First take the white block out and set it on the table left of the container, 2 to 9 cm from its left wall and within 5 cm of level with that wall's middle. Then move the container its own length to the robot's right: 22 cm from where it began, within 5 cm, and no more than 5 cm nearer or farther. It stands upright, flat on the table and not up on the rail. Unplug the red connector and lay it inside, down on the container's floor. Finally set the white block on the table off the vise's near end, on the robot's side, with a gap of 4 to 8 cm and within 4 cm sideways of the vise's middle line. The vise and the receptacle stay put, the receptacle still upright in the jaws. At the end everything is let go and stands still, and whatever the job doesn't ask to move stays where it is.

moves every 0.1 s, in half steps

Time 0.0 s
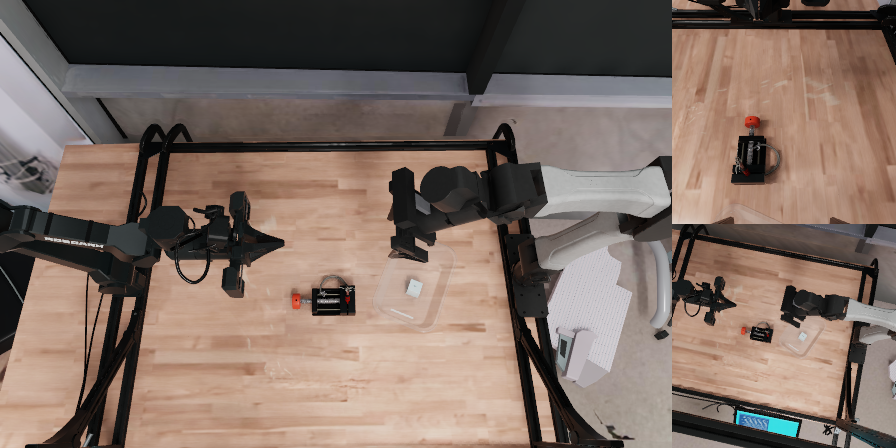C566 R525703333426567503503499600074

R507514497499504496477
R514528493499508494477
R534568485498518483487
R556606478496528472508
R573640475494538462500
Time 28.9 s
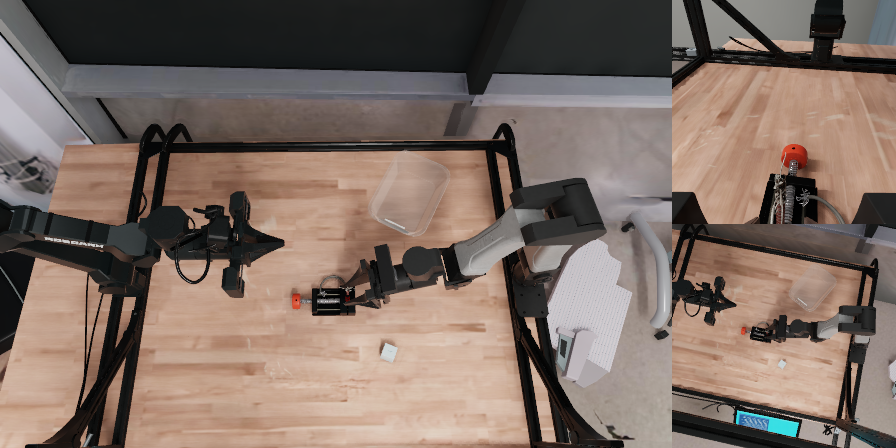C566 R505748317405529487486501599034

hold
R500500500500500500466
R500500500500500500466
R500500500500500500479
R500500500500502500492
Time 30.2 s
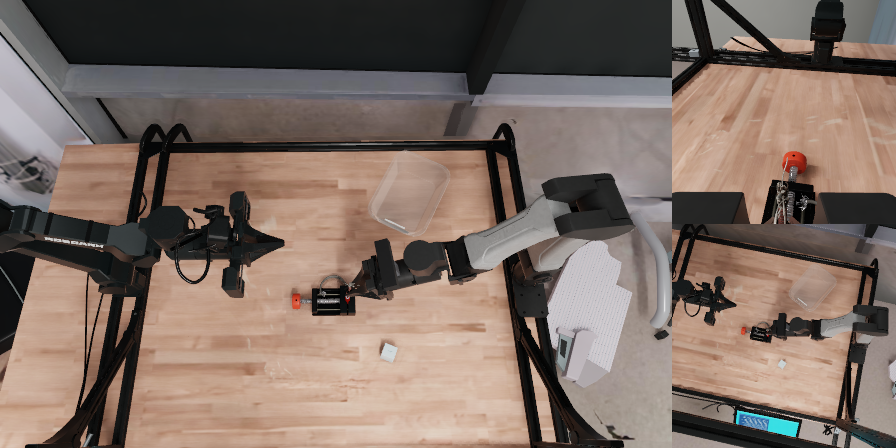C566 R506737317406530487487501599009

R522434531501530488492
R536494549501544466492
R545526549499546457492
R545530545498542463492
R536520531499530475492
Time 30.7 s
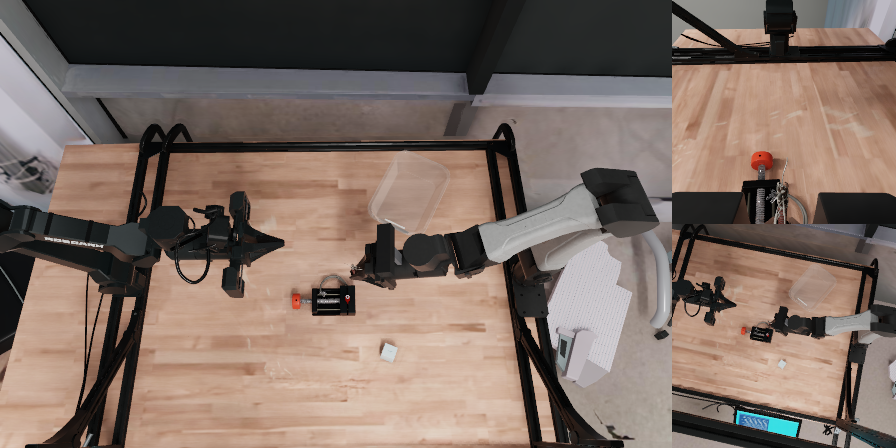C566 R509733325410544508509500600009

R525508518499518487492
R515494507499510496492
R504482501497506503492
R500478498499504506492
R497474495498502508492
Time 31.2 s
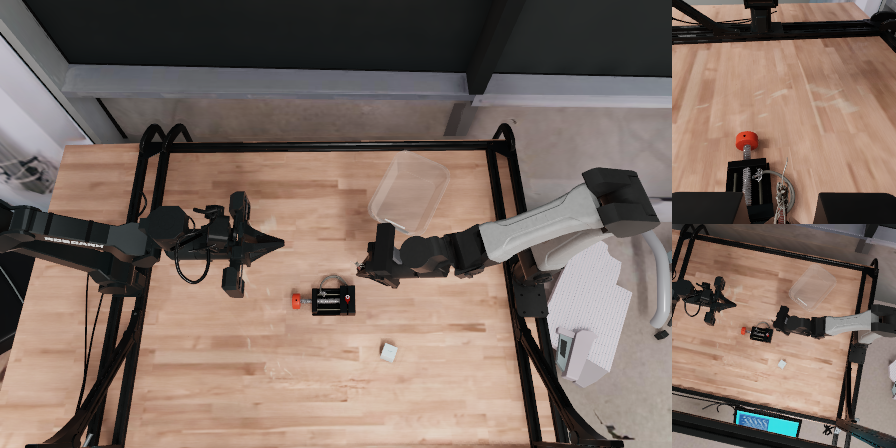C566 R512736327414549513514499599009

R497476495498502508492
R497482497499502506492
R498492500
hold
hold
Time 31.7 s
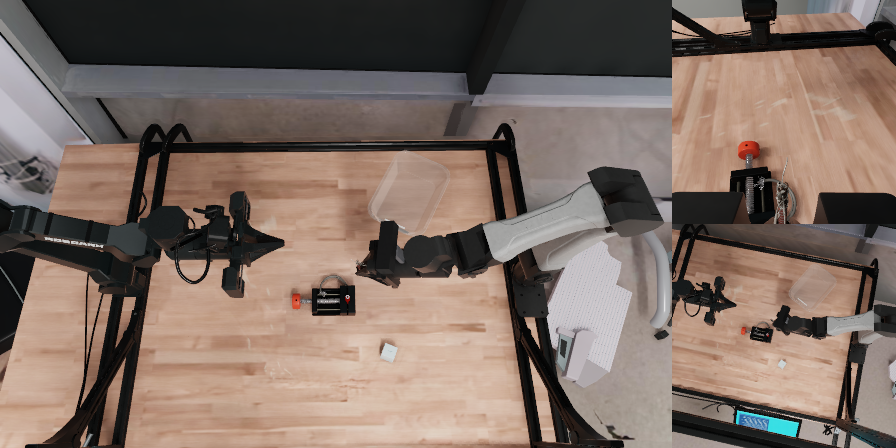C566 R511733326413547514515500599009

hold
R506504510499508494492
R514506521497518487492
R528510547492540472492
R545516567487558458492
R560526583481572449492
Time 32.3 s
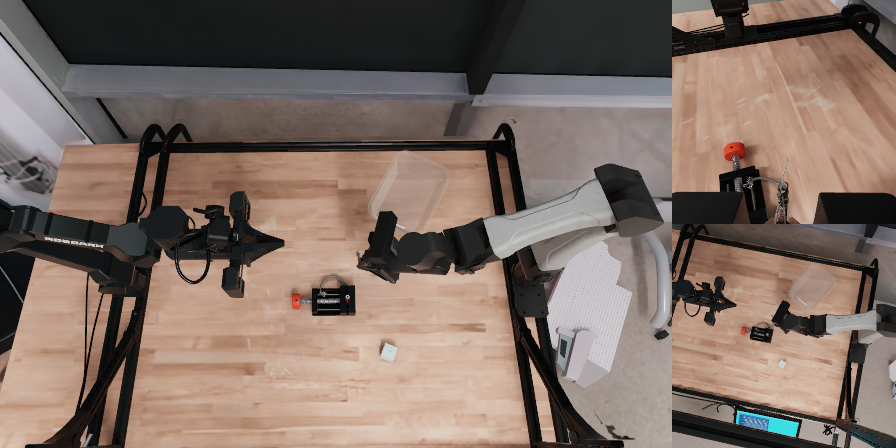C566 R512729331420554525532504595009

R573546596476580441492
R589564598471582436492
R599570591465582435492
R600562584458580440492
R597552579454580447492
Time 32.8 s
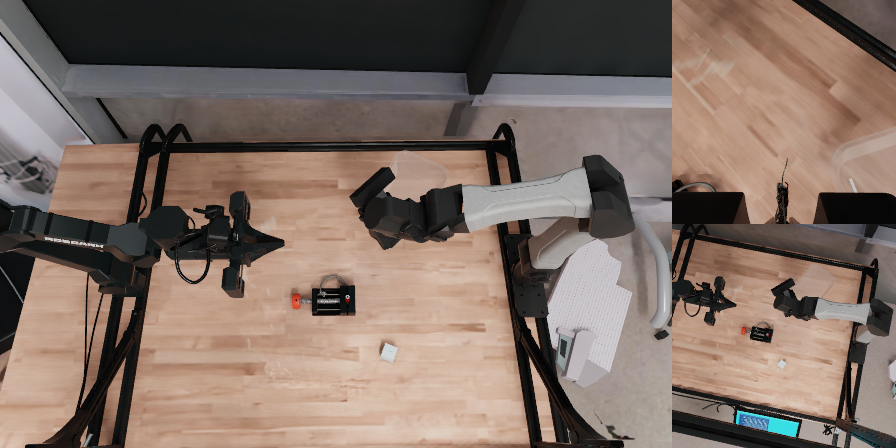C566 R522733350458579544576504565009

R593544570447578453492
R589542559441576460492
R583540551437576468492
R580536546434576475492
R573540541432574483492
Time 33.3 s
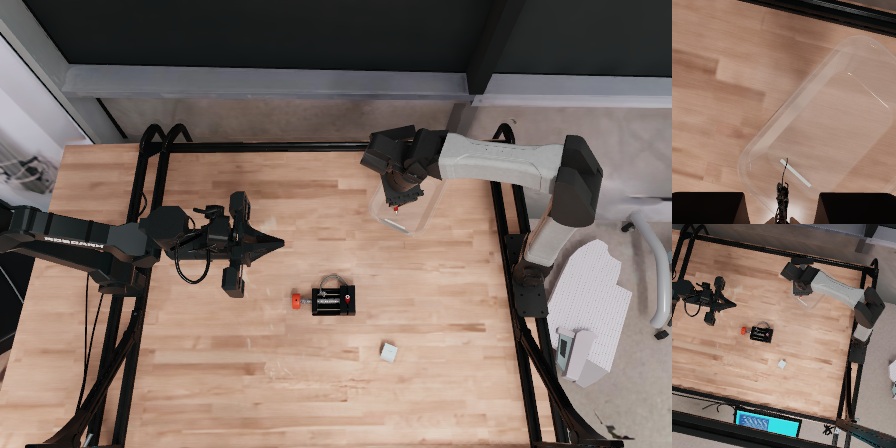C566 R536737368493596528598502517009

R563542539430574491492
R551566528433568497492
R536588520438564505492
R518602502451548508492
R505610487461534508492
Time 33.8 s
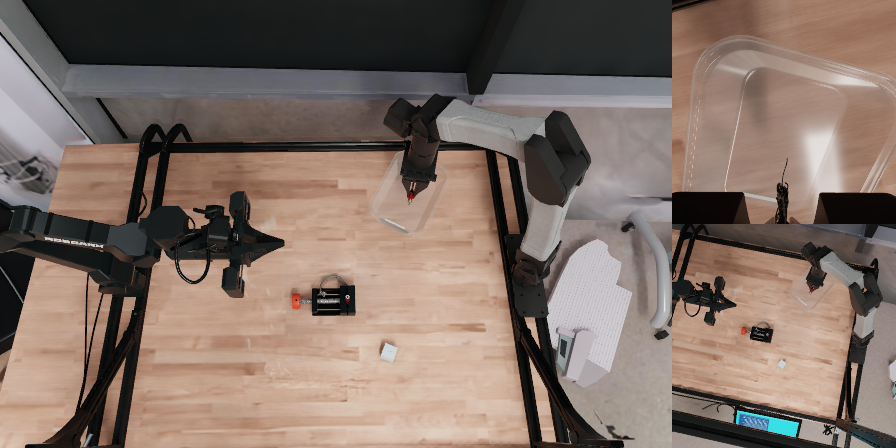C566 R547750378501600497596498474009

R493596484474522508492
R484582488483514511492
R484560497490510510492
R488546497492508508492
R494534499492506507492
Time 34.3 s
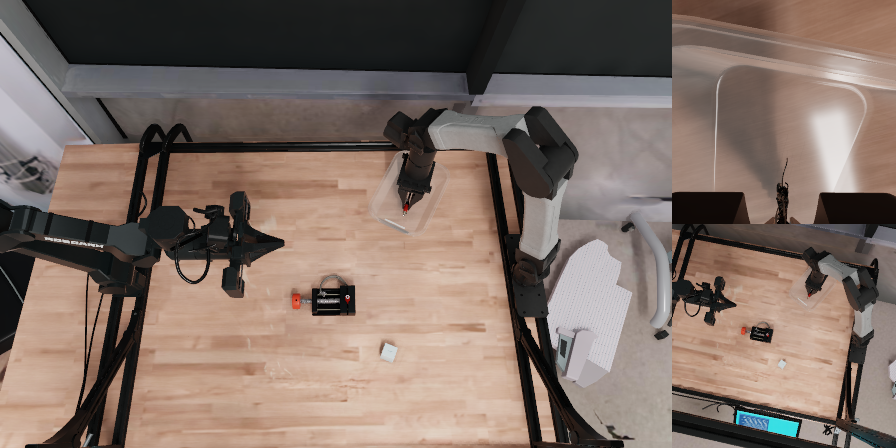C566 R545760376498599490595499468009

R501526496493506503492
R506524493492504500492
R508524492490504500492
R508524490490504500492
R508524490490504498492
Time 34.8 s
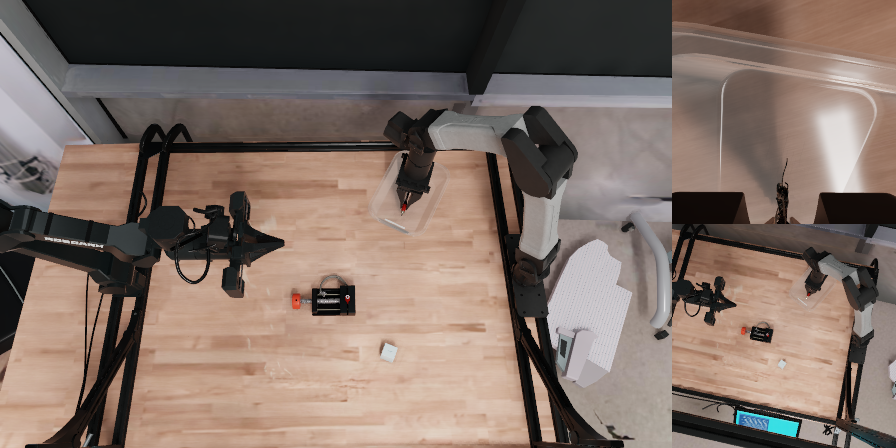C566 R544762377496599490594501466009

R508520490492502498492
R506510493
hold
hold
hold
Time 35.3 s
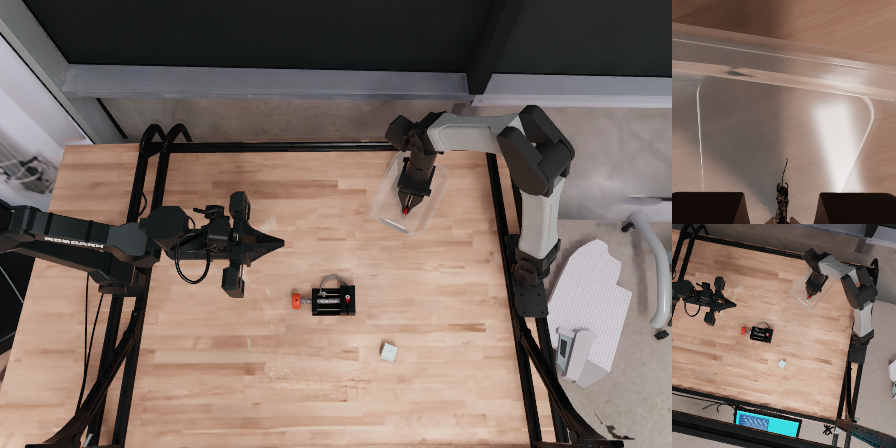C566 R545764375496599486594499465009

hold
hold
R500498500500500500516
R500498500500500500516
R500498500500500500516
hold
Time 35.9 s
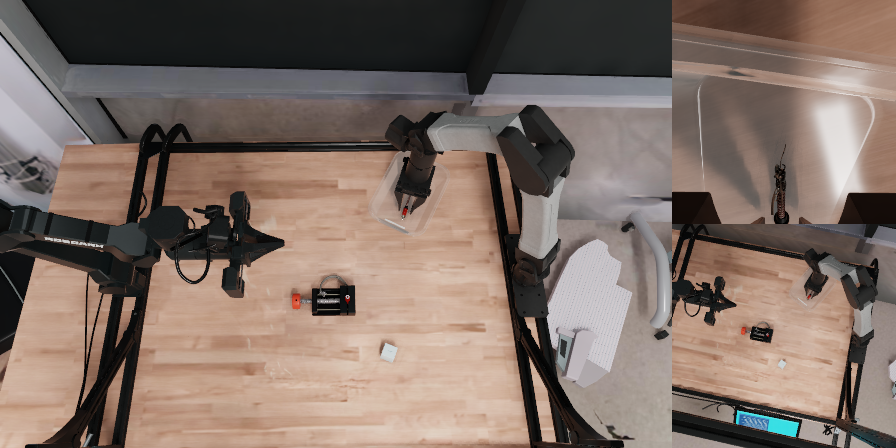C566 R545764375496599487594499465025

hold
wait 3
R500482500502500498500
R502466500504500499500
R502420500511498496500
R500376502517498496500
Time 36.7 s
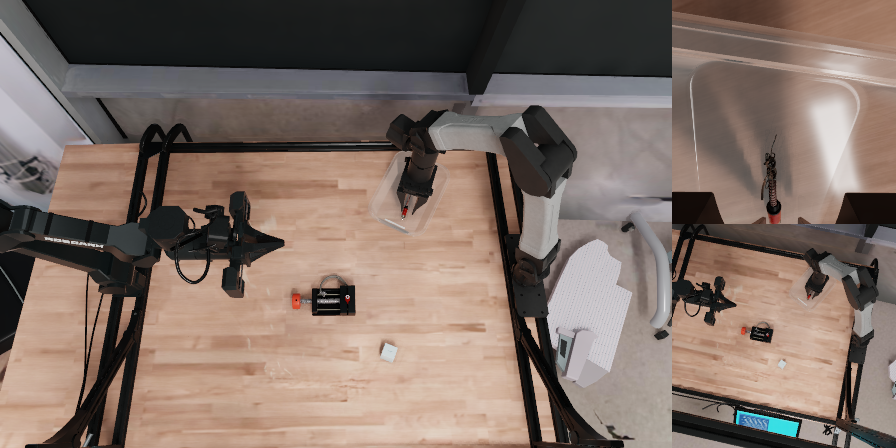C566 R546760375497599486594498465025

R489362475526476495526
R487374438530454494526
R492426396525432489516
R502466380521422486500
R503492384521418490500
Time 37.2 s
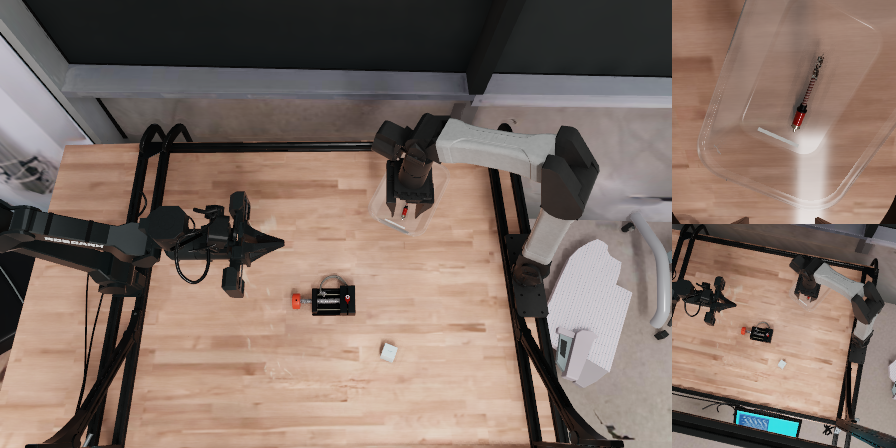C566 R540741360498600501600502499051

R502500388522416495500
R497502383524414501500
R486502378527414508500
R481506371530418515500
R476510366528422521500
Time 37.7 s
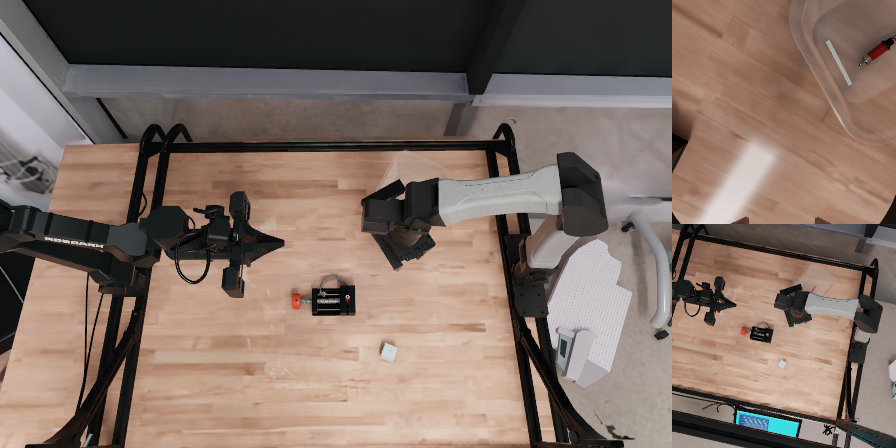C566 R539742334496599510587499550051

R474516365527432524500
R471520364525440528500
R468522366522448531500
R467526364520452531500
R469530382518462529500
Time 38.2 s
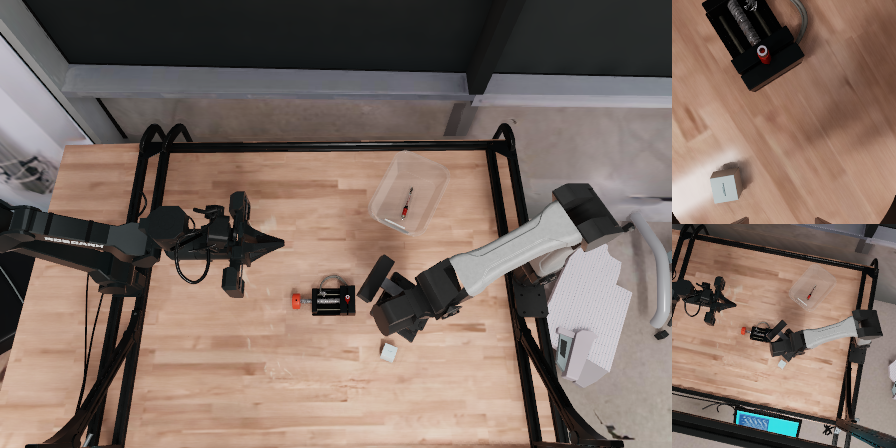C566 R537747301475596515551500586051

R470528397515470526500
R467514429509482523500
R464502449505490522500
R465494474504498517500
R471492483503500515500
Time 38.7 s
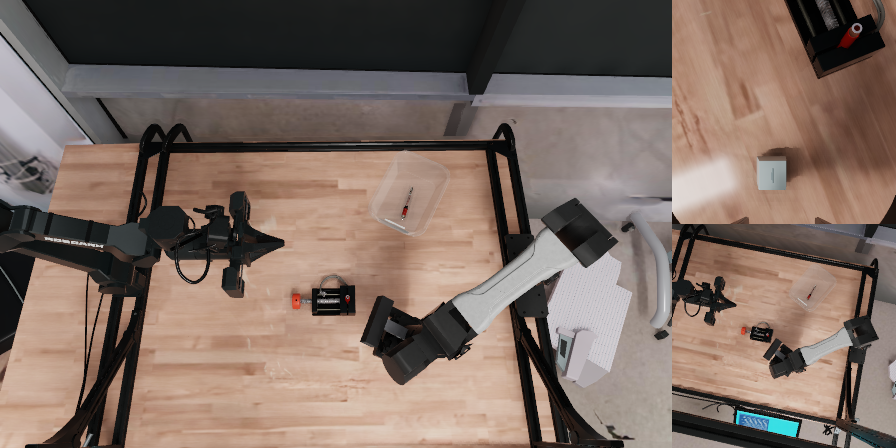C566 R535750289466593516540499592051

R480494489502500511500
R484496490502500509500
R486496491501500506500
R486496491501500506500
R488498491
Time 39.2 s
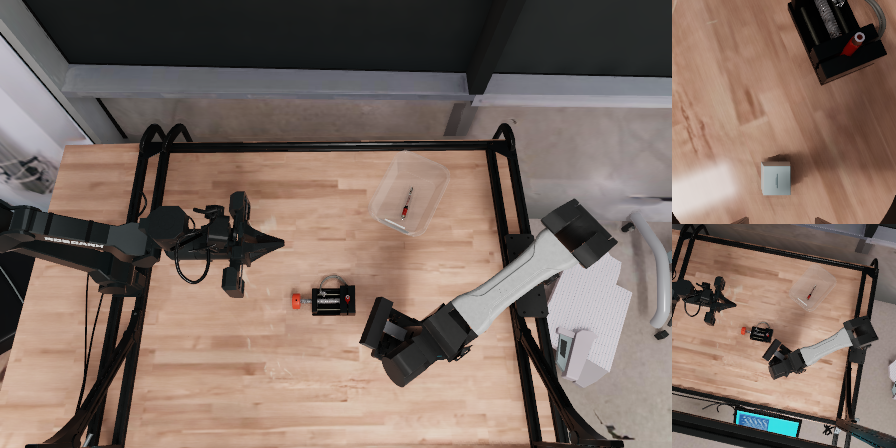C566 R534750289464592516540499592051

R491498494
R495500497
hold
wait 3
R498512502
R493526505
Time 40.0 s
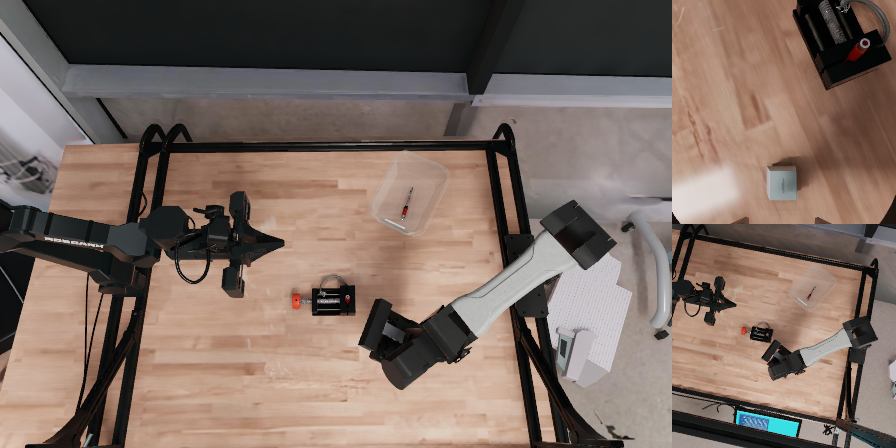C566 R532750288462591516540501592051

R484548507500498500500
R483566513
R486572515503494497500
R490566518503494497500
R491546514500494498500
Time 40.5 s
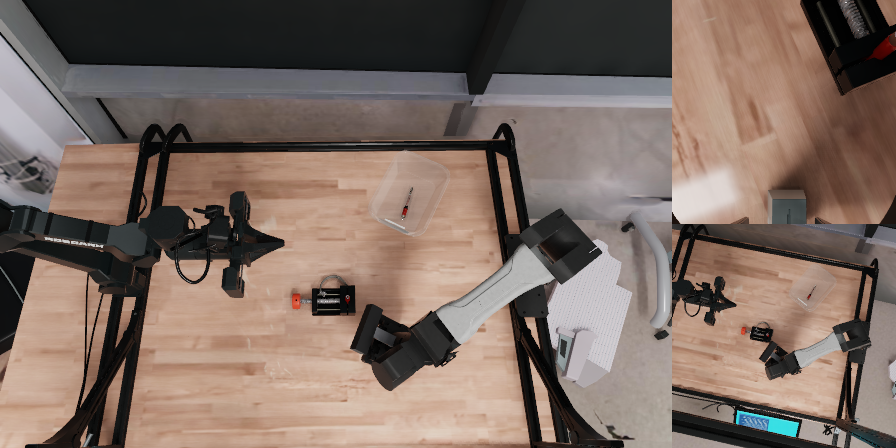C566 R529761288461591517539500592051

R494530509
R498518508
R504516509
R510514510501496494500
R513516513502496492500
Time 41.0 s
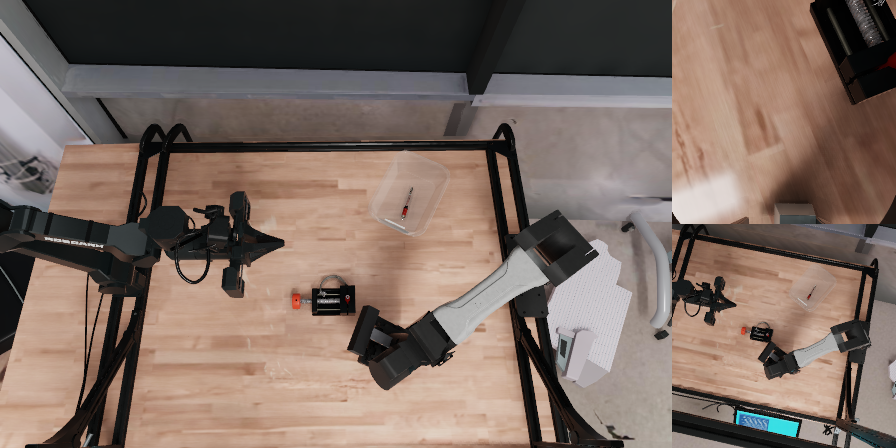C566 R527762287459590515538502592051

R515516514502496492500
R515514514502498492500
R514512511501498494500
R511508506
R508504502
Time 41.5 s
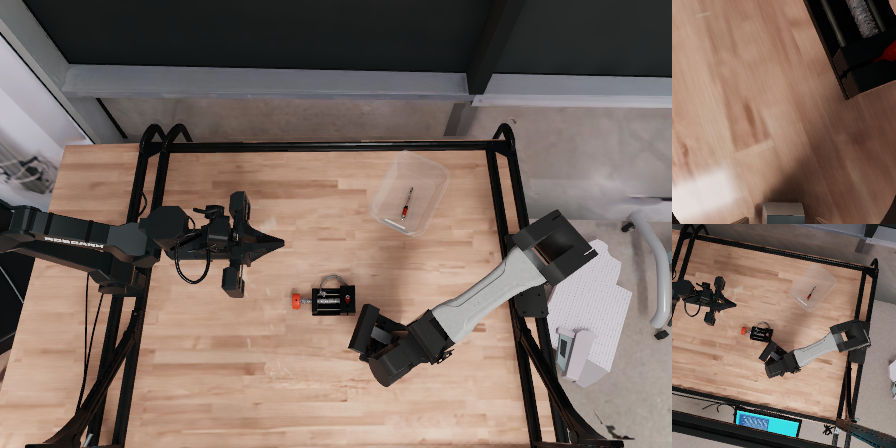C566 R529764289461591516537500593051

hold
hold
hold
hold
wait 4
R498498500500500500460
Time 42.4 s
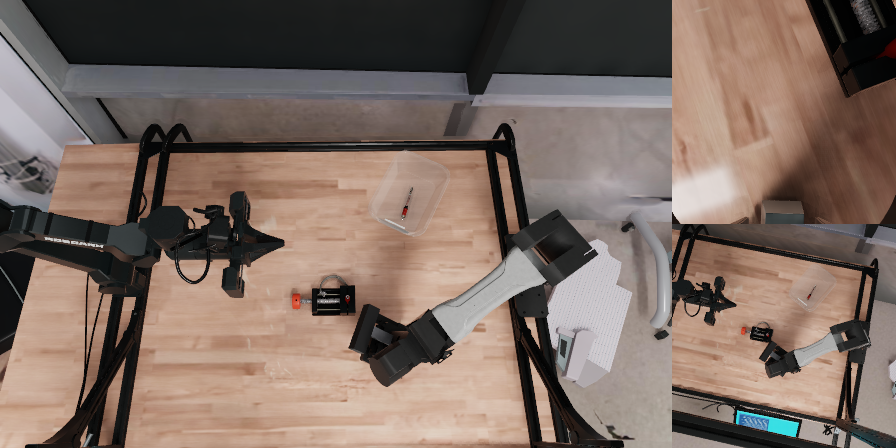C566 R529764289462591515537500593044

R498498500500500500460
R498498500500500500463
R498498500500500500474
R498498500500500500474
R498498500500500500474
R499482504
R500464510500498500490
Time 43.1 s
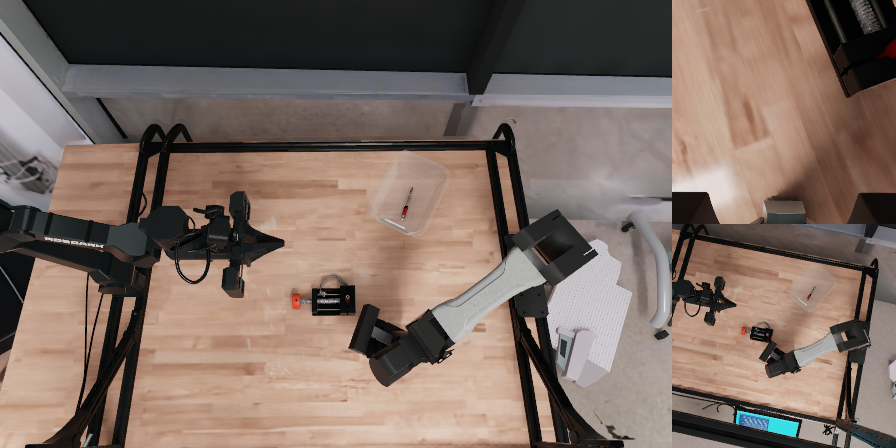C566 R529764289462591516537500593027

R499448551500482500490
R499432588500468502490
R499442616502456502490
R503470624504448501490
R504506601504446499490
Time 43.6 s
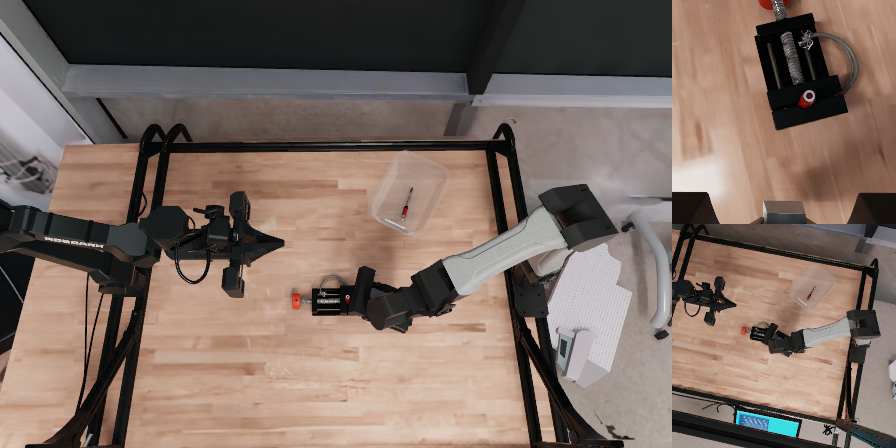C566 R528755309460591510524500597027

R505528581502446498490
R500536547500456502490
R492536525499464506490
R487526503498474510490
R486522497498484510490
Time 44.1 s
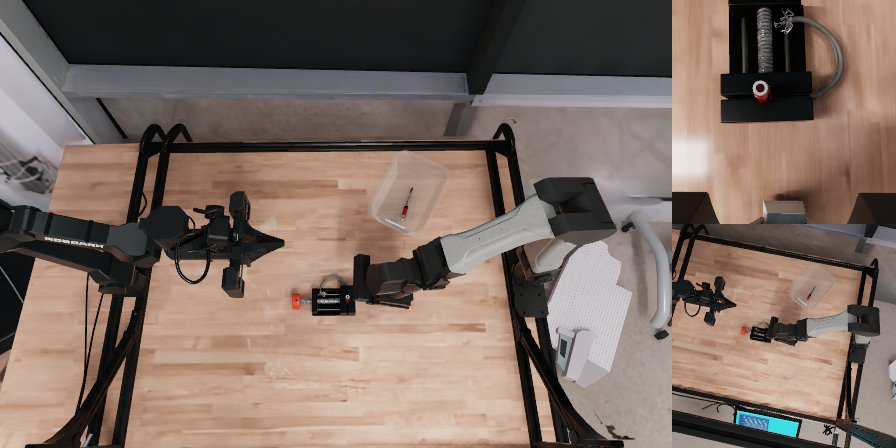C566 R530762319460592503504499600027

R489516494499490506490
R493512496499494504490
R497508497
R500508498
R502508498
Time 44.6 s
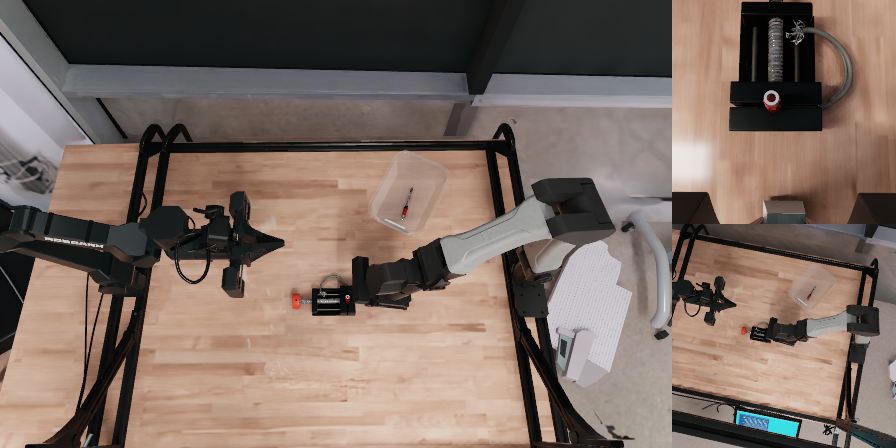C566 R528762319458591501501499600027

R504508499
R504508499
R504506499
R502504500
hold
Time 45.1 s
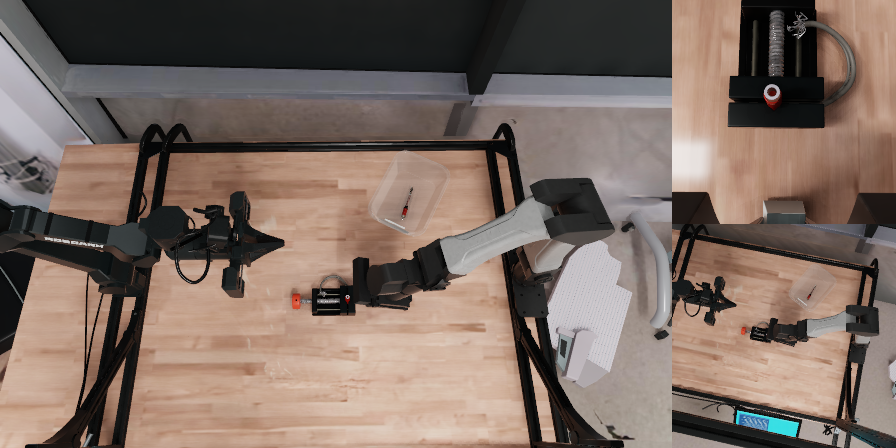C566 R529763319458591501501499600027

hold
hold
R500500500500500500520
R500500500500500500520
R500500500500500500520
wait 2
